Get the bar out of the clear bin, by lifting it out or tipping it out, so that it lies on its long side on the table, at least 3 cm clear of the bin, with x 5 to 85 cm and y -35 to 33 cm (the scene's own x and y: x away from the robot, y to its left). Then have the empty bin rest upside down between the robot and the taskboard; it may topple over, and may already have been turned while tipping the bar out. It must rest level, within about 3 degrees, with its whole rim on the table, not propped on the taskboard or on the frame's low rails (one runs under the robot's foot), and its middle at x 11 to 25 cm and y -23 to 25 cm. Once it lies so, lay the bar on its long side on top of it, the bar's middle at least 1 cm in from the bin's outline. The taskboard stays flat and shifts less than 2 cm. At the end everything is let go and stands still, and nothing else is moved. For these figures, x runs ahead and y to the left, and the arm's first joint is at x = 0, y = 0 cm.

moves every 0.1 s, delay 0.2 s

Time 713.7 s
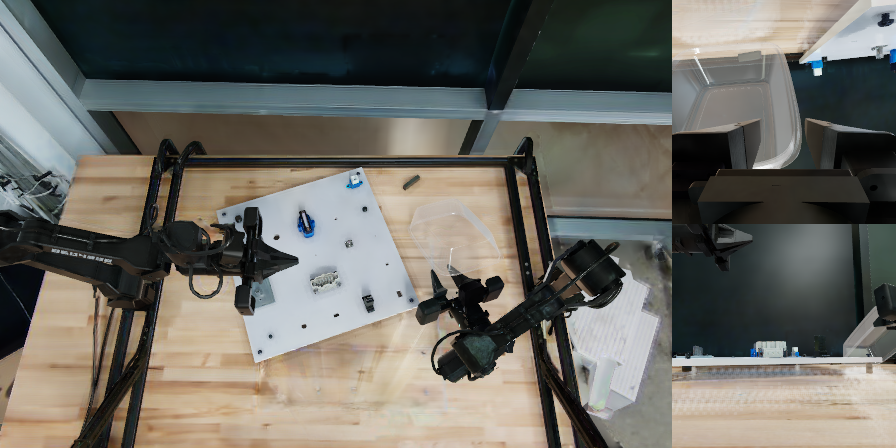C565 R552742330464524590407492465035

R509522484501489492500
R509513482501493495500
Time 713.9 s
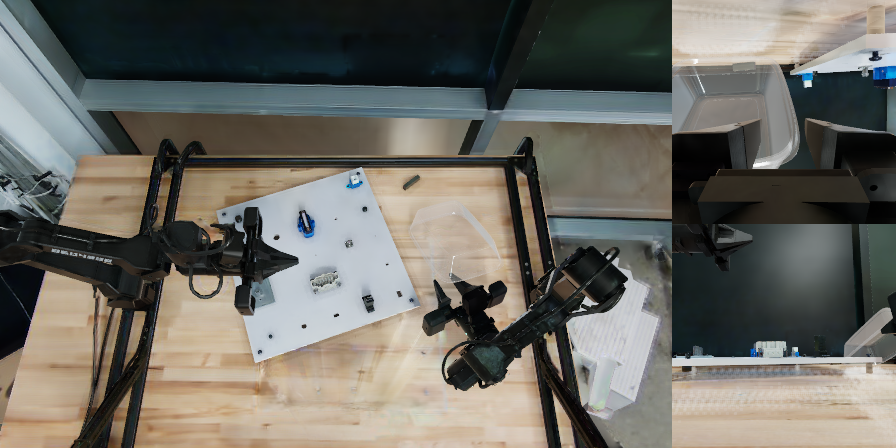C565 R554746327458526587409496458035

R510504479500498498500
R510500478
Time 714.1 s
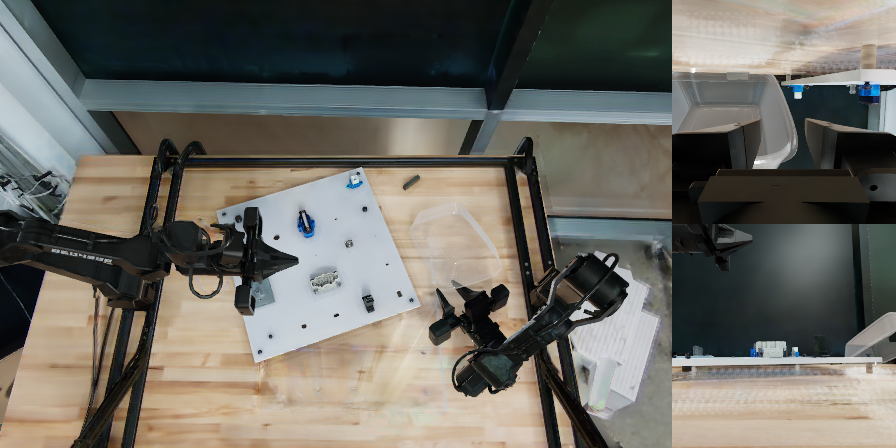C565 R555750323454527585412502452035

R510500478
R507486484
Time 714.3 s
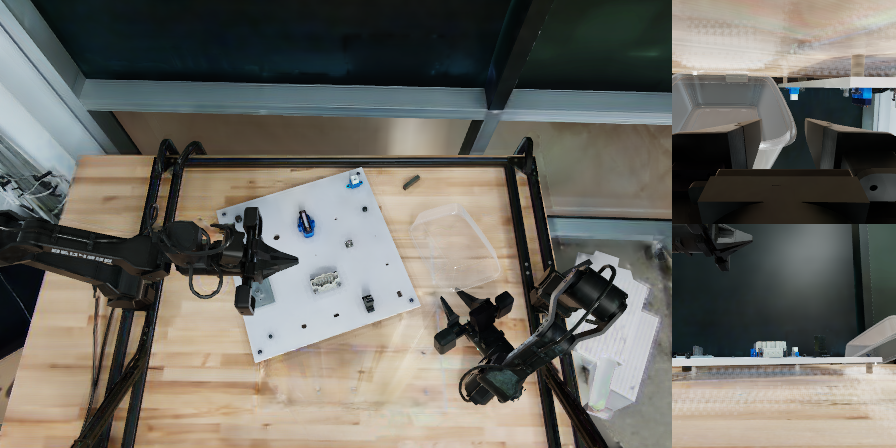C565 R558750319455527585412500453035

R505471489
R502463495498500501500
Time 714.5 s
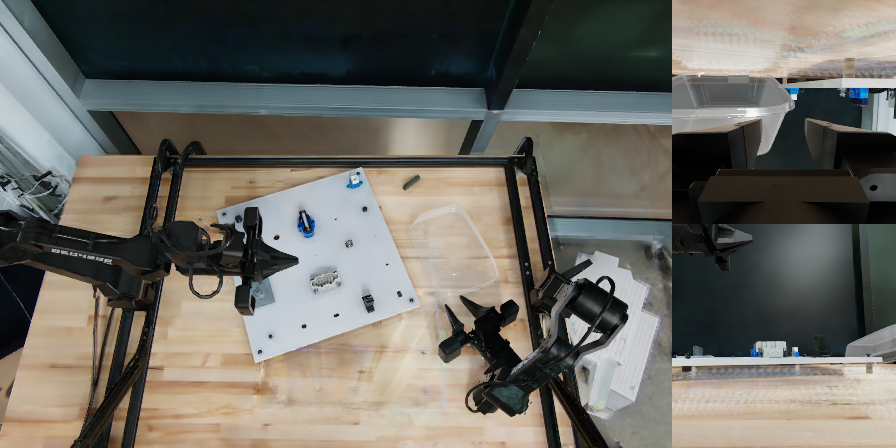C565 R559748315455527585412500453035

R501461498496500503500
R500477500497500502500
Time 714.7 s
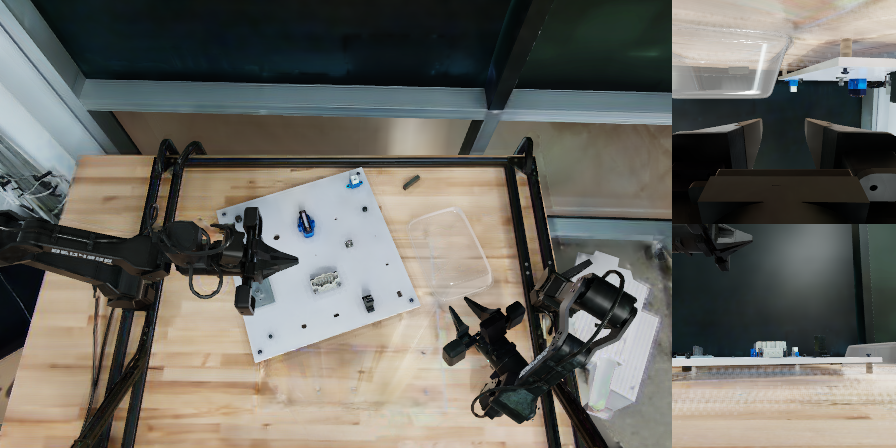C565 R560740314454527585412500453035

R500492500
hold
